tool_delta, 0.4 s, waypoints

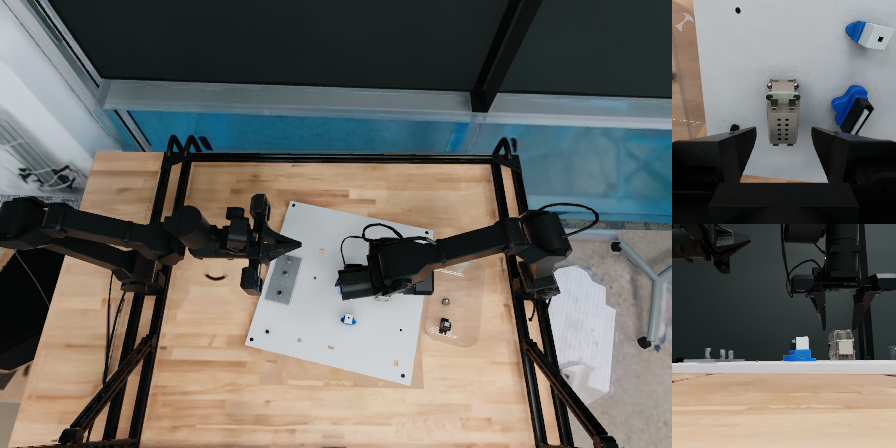R 107 923 286, 0 97 26, -100 0 2, 54. Camera 1022, 0 91 42, 100 0 0

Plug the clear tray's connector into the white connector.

R476450449500500500501
